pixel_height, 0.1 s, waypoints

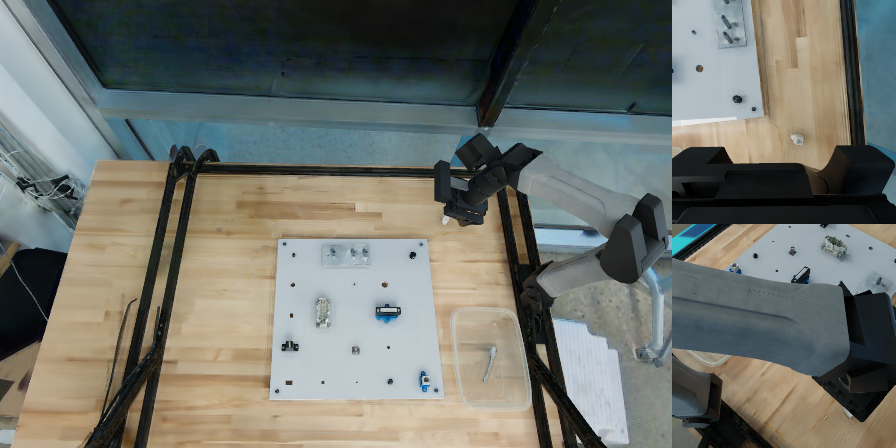R 335 938 485, -32 95 4, 9 -1 100, 49. Camera 1039, 2 90 44, 100 -2 0

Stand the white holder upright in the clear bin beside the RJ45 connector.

R458206092500515505499
